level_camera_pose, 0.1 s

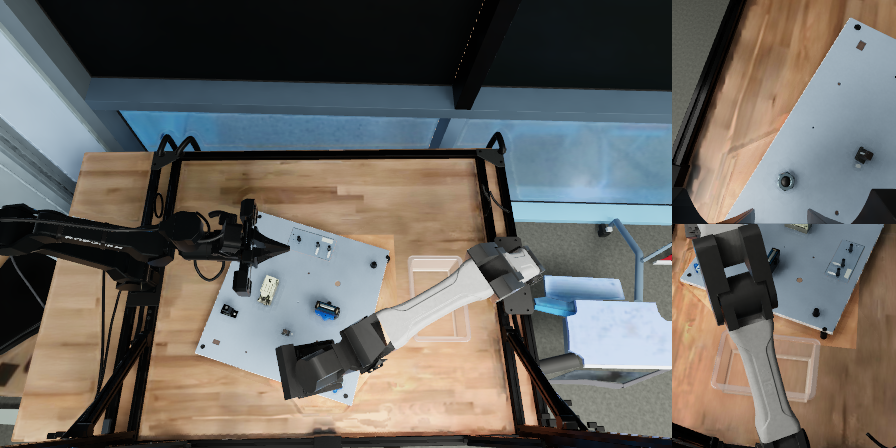R -30 970 72, -54 83 -11, -24 -2 97, 45. Camera 1069, 1 92 39, 100 -1 0
R493742268446583489476498597045

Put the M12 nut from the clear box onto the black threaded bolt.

R494736269444582488477499597045
